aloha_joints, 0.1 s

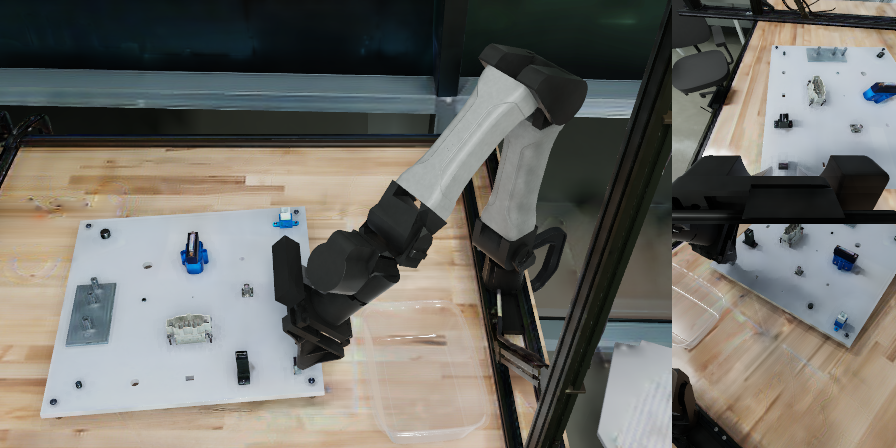R joints 39 87 49 -13 23 24, 306 182 67, 69 6 -72, 11 -99 1, 37. Camera 263 831 926, 0 -73 -69, -100 0 0
[0.673, 1.517, 0.847, -0.222, 0.393, 0.420, 0.50]

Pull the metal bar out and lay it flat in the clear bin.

[0.665, 1.570, 0.844, -0.176, 0.378, 0.412, 0.50]
